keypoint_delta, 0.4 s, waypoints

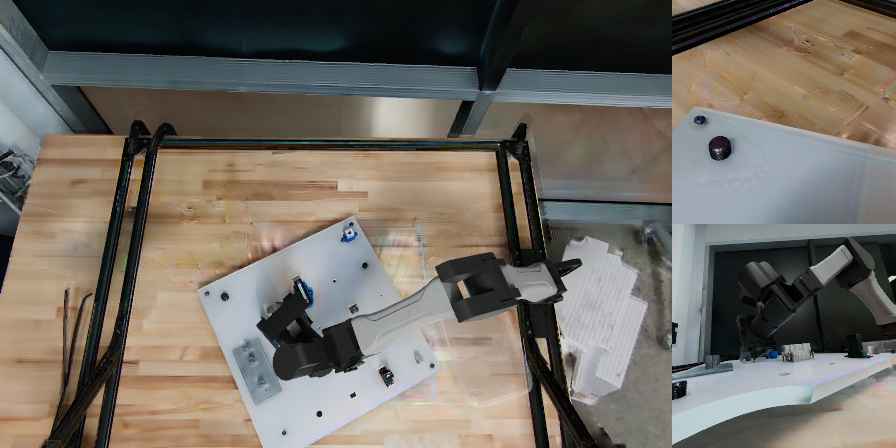R -112 1012 212, -66 36 66, 70 0 71, 39. Camera 1052, 2 93 38, 100 -2 0

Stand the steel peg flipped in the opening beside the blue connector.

R501452500495485500489494494
